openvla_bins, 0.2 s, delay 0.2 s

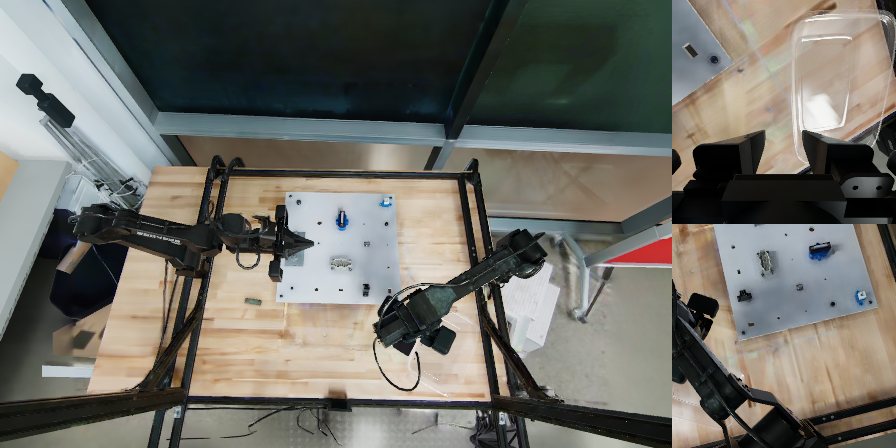R 207 283 862, 14 51 85, 83 41 -39, 39. Camera 1023, 1 -41 -91

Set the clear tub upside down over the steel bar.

132 131 132 126 129 124 128
